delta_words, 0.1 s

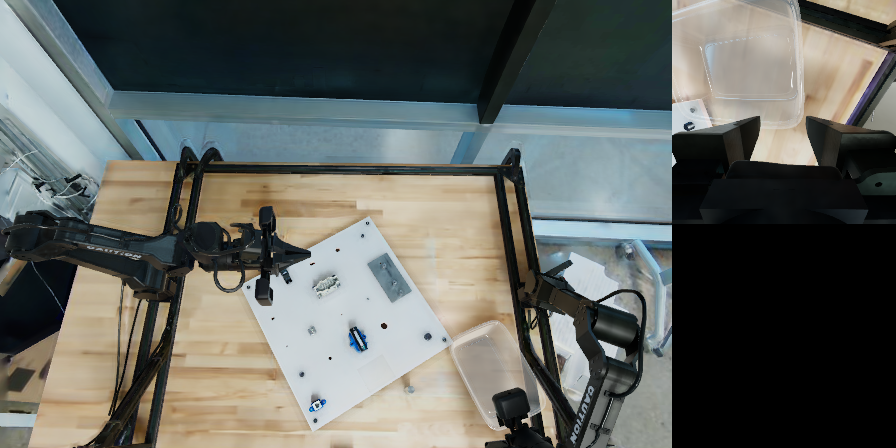R 346 965 -18, -5 94 35, 28 34 -90, 45. Camera 1062, 0 91 41, 100 0 0

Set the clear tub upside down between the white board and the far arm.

R right 5 down 5 near 3 tipaway 1 tipright 2 close 1
